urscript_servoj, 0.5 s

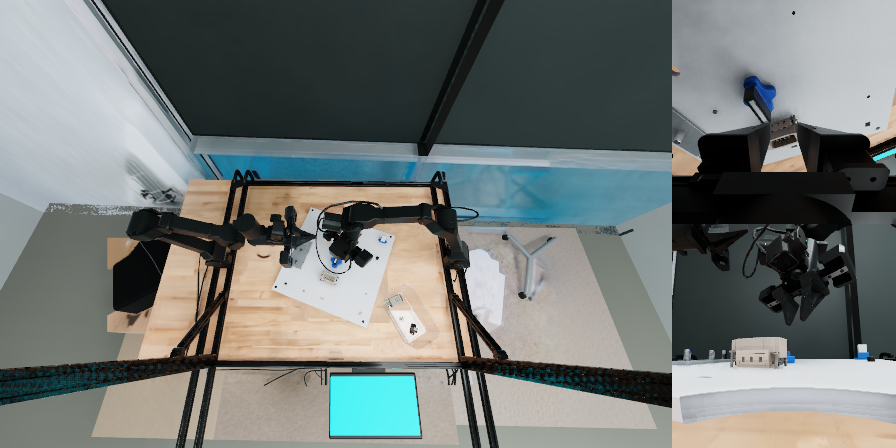R joints -6 120 102 -63 -21 -52, 441 18 107, 17 35 -92, -75 65 10, 26. Camera 467 311 1029, 0 -42 -91, -100 -2 0
servoj([-0.0997, 2.1013, 1.7741, -1.0985, -0.3751, -0.9075])
rq_move(172)

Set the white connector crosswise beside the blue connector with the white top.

servoj([0.0727, 2.0379, 1.7201, -1.0782, -0.0615, 0.0874])
rq_move(91)
